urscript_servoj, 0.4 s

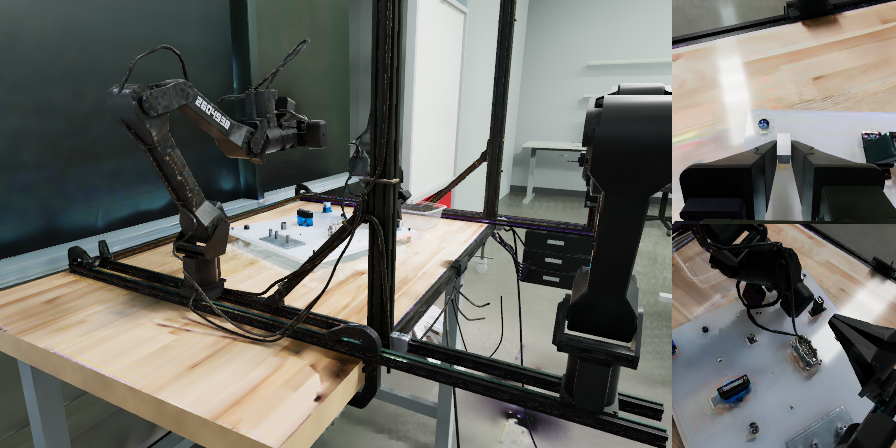R joints 11 107 55 -13 -37 126, 355 176 51, 21 65 -73, 96 -30 1, 10. Camera 1508 627 375, -84 -47 -26, -49 87 0
servoj([0.1917, 1.8703, 0.9605, -0.2302, -0.6464, 2.2049])
rq_move(223)

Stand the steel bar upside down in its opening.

servoj([0.1911, 1.8839, 0.9555, -0.2143, -0.6475, 2.2058])
rq_move(255)
